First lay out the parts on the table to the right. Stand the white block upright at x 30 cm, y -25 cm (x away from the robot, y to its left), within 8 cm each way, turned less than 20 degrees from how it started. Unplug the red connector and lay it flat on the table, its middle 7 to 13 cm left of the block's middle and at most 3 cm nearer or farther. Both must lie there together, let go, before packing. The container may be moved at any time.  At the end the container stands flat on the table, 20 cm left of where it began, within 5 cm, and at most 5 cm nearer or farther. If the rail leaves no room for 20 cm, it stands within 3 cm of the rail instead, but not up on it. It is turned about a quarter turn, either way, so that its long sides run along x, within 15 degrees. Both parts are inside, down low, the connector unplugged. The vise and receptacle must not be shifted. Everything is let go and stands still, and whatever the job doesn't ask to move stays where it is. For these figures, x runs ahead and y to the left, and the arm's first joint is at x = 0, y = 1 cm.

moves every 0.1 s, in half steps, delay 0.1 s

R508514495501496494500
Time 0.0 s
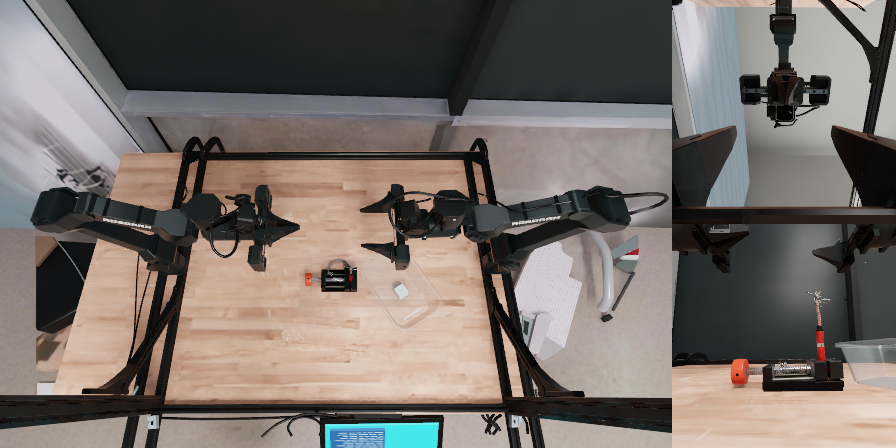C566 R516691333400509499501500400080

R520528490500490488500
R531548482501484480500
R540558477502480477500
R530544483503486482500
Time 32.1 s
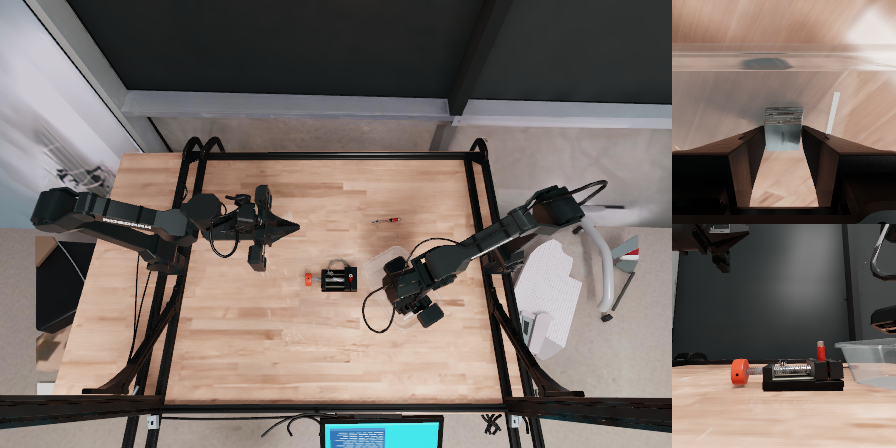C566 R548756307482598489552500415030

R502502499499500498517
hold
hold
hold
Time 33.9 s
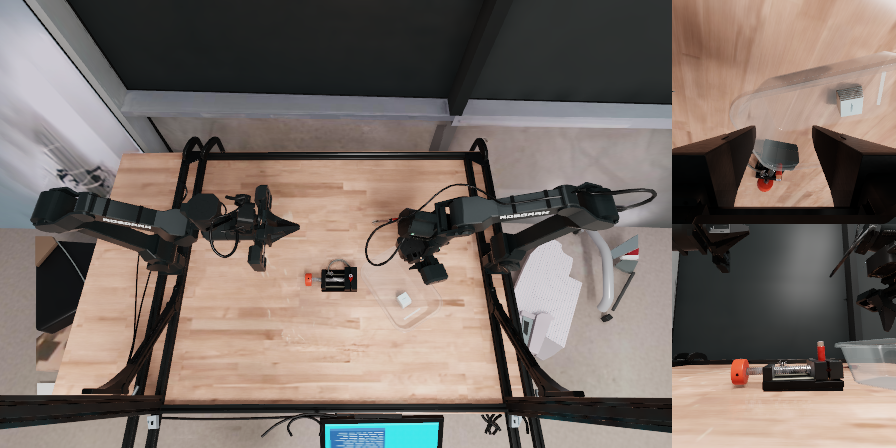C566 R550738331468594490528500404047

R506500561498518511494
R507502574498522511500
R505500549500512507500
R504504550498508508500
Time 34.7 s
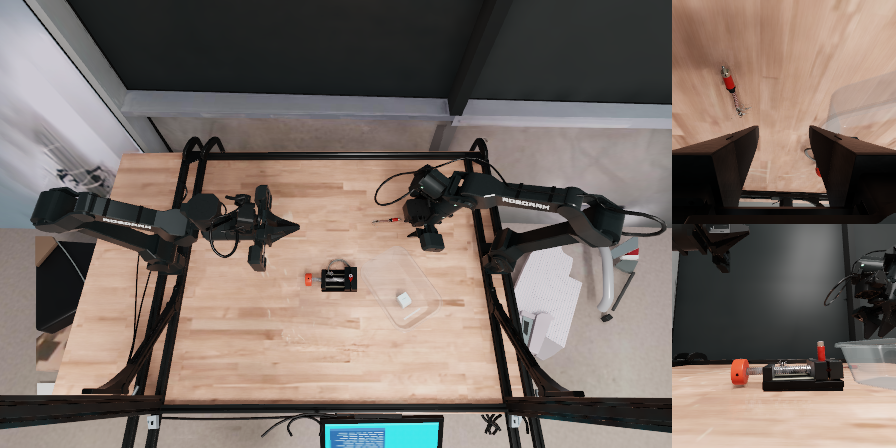C566 R552739355453588495511500401042

R504510543498500508494
R505512544499500510500
R503510534500500507500
R503510527499500506500
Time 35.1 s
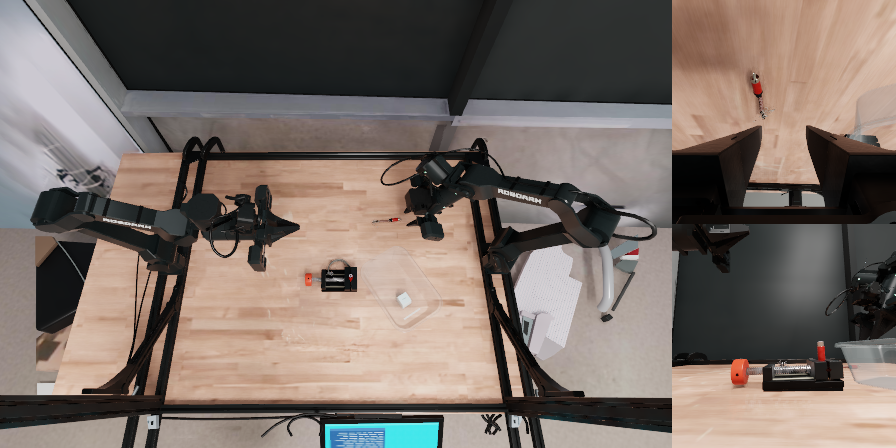C566 R553741363448585495510500401037

R502506518
R501504516499500503500
R501504513
R501504513500500504500
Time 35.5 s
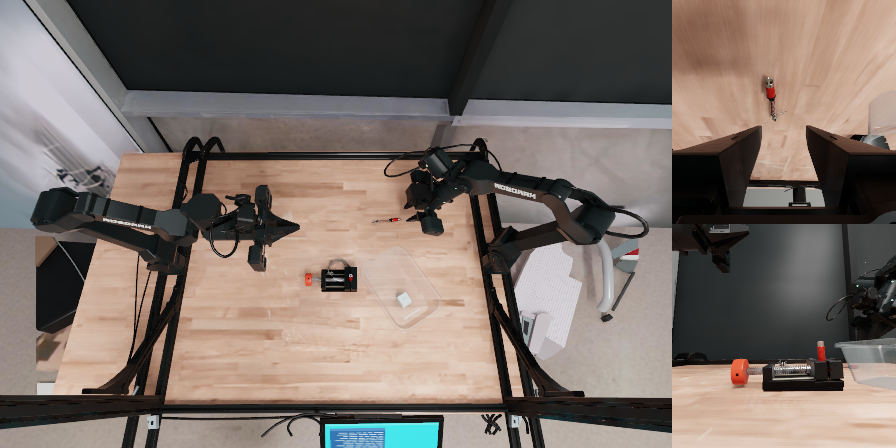C566 R553743367445584494509499400037

R500504512
R500504512
R500502512
R501502509499500503500
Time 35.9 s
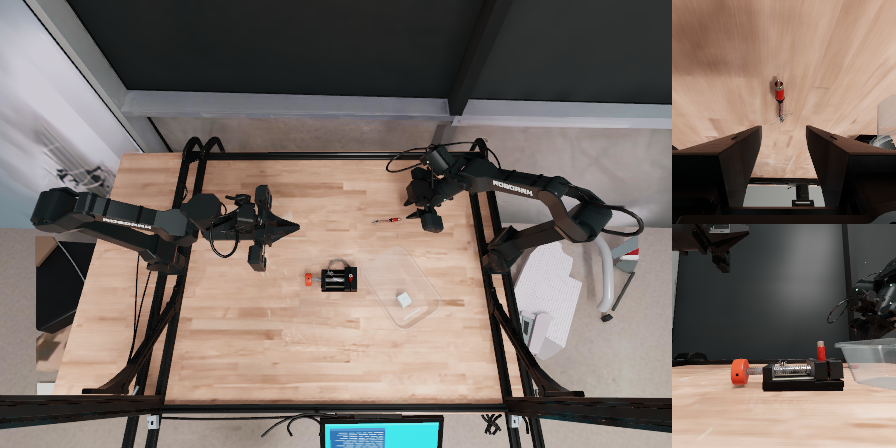C566 R553743369444583494510499400037

R500500504
hold
hold
hold
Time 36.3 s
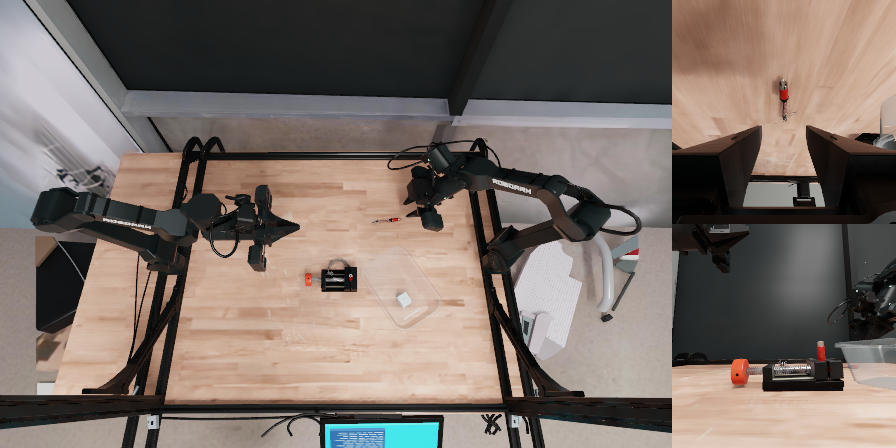C566 R553743370443582494510499400037

hold
R497504499500500493500
R494510499502500485500
R488514500504500476500
R486516500505502471500
R485518498504502466500
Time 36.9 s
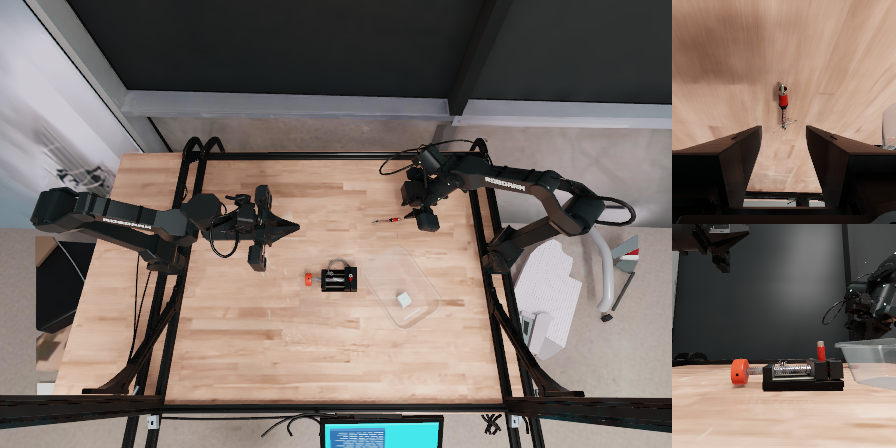C566 R551746370456590495511500401037

R485520498503500465500
R483524499503500465500
R483528499503500465500
R486532500504502469500
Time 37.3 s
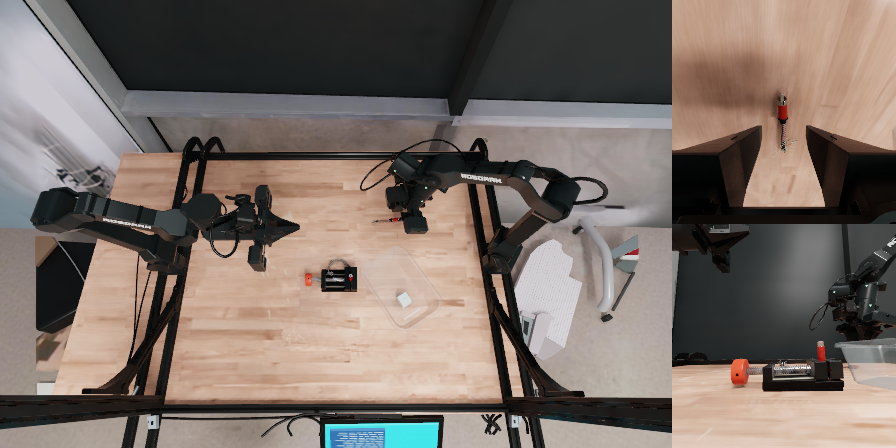C566 R549750369477597497511500401037

R488536500503502475500
R492534498501500483500
R493530500501500490500
R496516500502500496464
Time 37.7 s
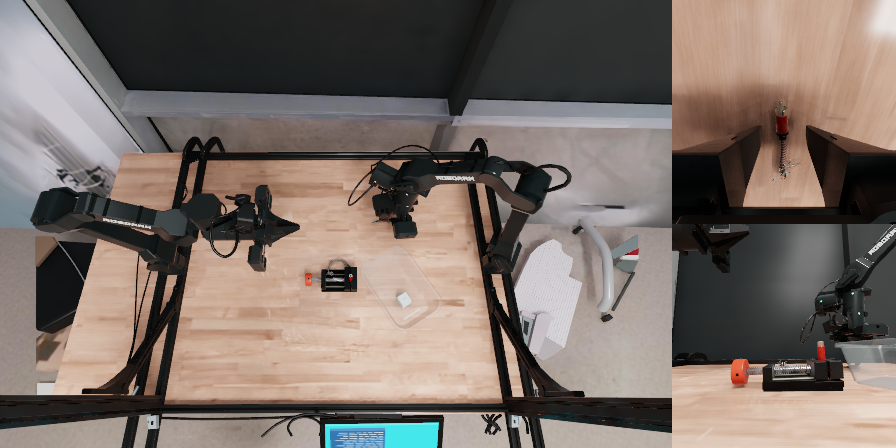C566 R547757369492600498510499401037

R498506501502500499464
R500500500500500500477
R500500500500500500491
R500500500500500500491
